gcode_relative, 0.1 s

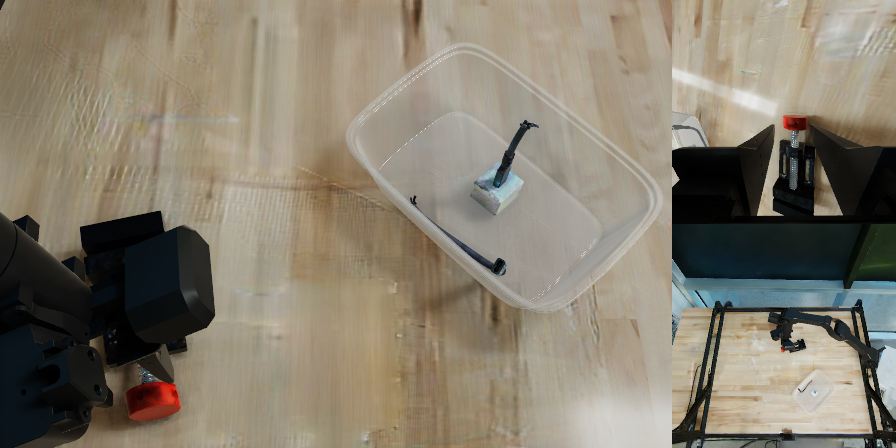R 483 -89 54, 15 39 -91, 25 -90 -35, 42. Camera 637 38 556, -47 1 -88, -1 100 1

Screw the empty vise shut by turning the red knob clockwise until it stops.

G91 G1 X0.0 Y0.6 Z-3.8 A0.0 B0.0 C0.0 S42.1
